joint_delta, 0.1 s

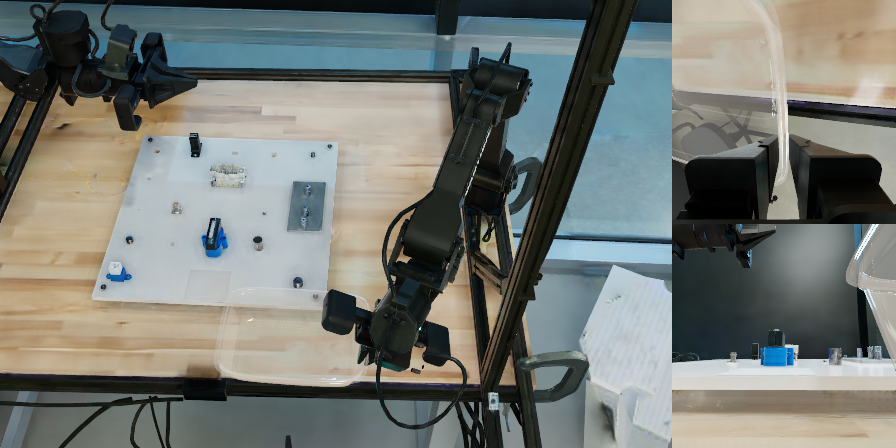R joints 67 109 79 -42 18 -23, 214 361 77, 39 14 -91, -92 8 -38, 7. Camera 237 900 1015, 2 -64 -76, -100 -3 0

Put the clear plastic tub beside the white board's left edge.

R499508488521497488493
